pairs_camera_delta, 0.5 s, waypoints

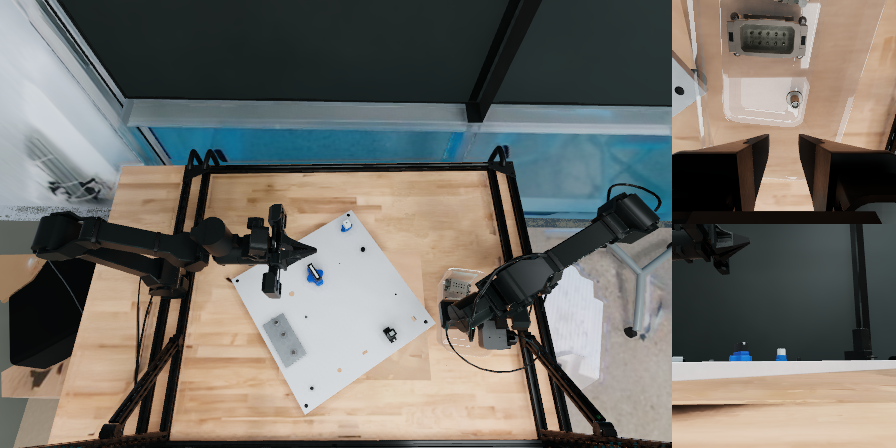R 324 237 921, 2 56 83, 100 1 -2, 22. Camera 1028, -1 -43 -90

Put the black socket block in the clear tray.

position x=-98 y=-1 z=-17 rotation rx=+4.4 ry=+13.5 rz=+21.4 grip=-1
